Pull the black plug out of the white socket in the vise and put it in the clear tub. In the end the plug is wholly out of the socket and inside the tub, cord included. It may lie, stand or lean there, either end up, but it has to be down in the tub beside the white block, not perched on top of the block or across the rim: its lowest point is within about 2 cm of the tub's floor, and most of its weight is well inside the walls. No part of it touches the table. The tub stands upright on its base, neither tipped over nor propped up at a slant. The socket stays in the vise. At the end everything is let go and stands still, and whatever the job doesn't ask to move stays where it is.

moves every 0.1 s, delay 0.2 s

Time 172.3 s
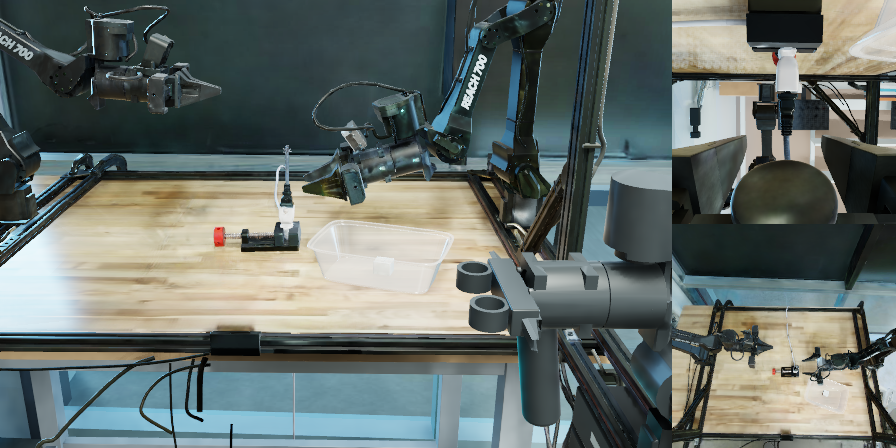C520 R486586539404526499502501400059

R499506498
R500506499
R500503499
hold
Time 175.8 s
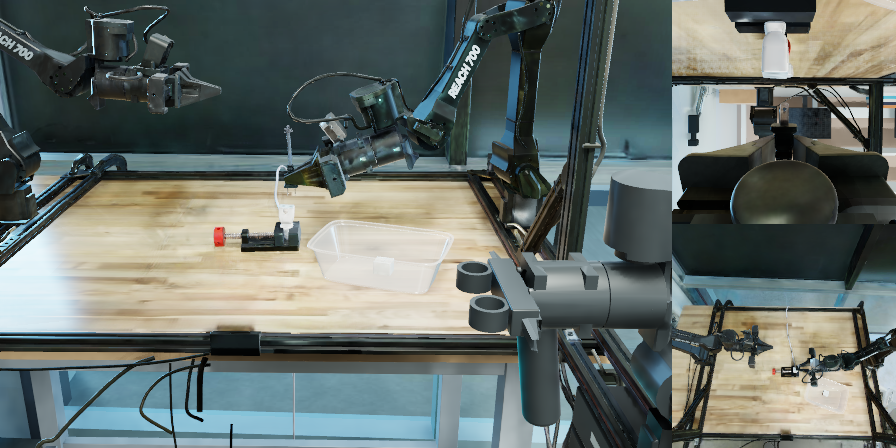C520 R480583536406533500500500400013

R530502478498504481490
R518501487498502489490
R519501487498502489490
R524502483499503485490
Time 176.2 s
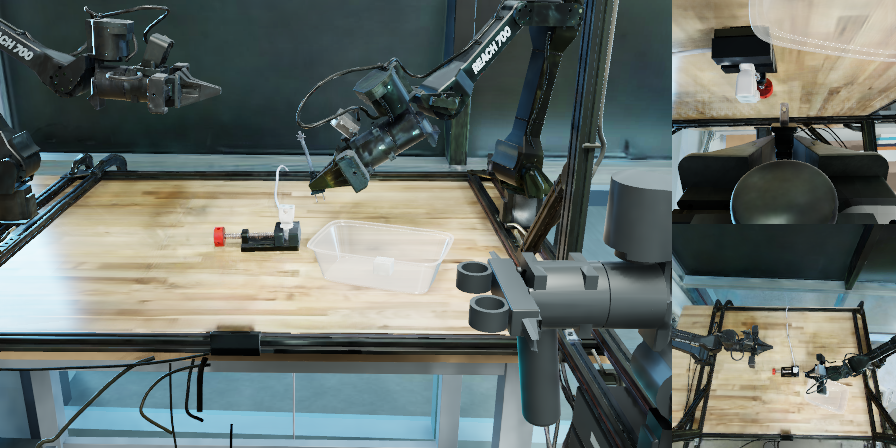C520 R490584528416554503495498400013

R519502486499502489490
R518502487499503489490
R524504483499503485490
R520503487498502488490
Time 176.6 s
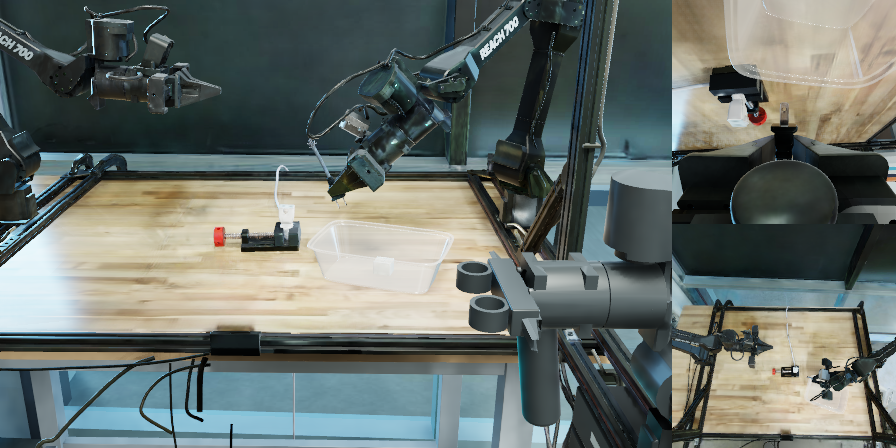C520 R498584522426568504491497400013

R519504487498502489490
R524505483499503485490
R519504486499502489490
R519506488499502488490
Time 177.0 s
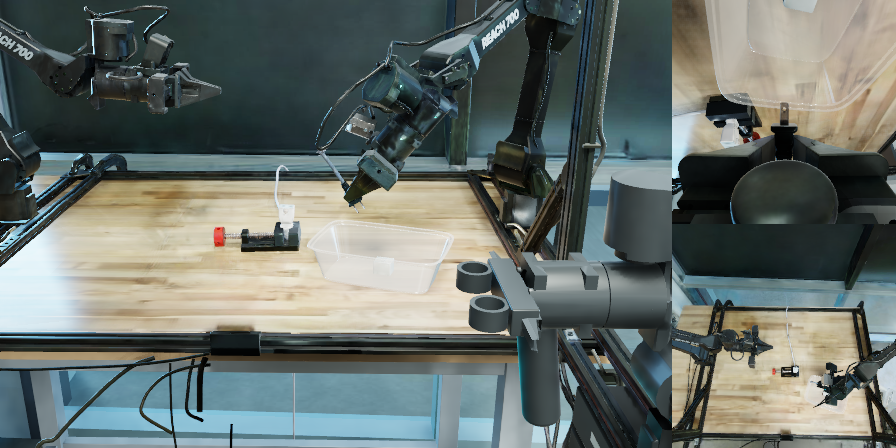C520 R505585517437577504489496401013

R522507484498502486490
R520506486498502488490
R516505489499502491490
R514504489499502492490
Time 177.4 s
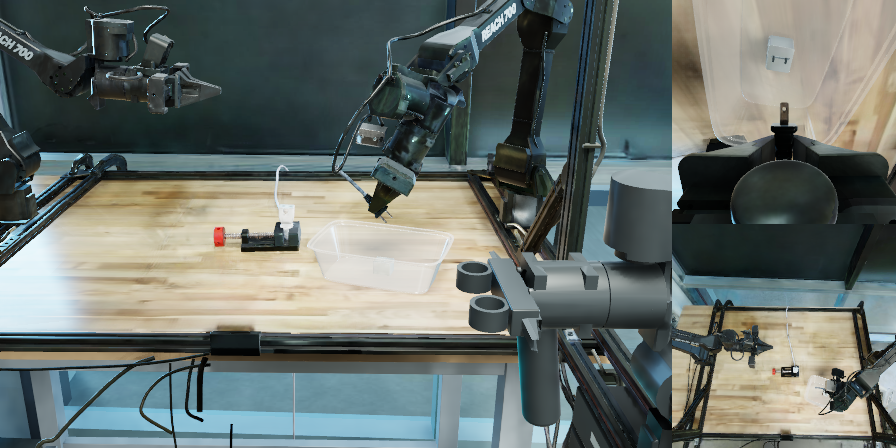C520 R515588511454589505484498401013

R515505489499502491490
R512504492499501493490
R509504495500501494490
R506502496500500497490
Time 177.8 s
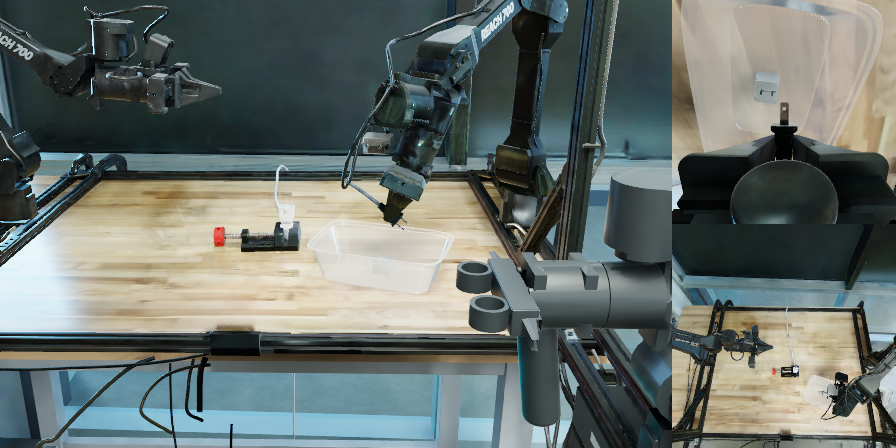C520 R521590506466594505481498402013

R504501496499501497490
R504502497
R505502497500501497490
R506502497500500497490
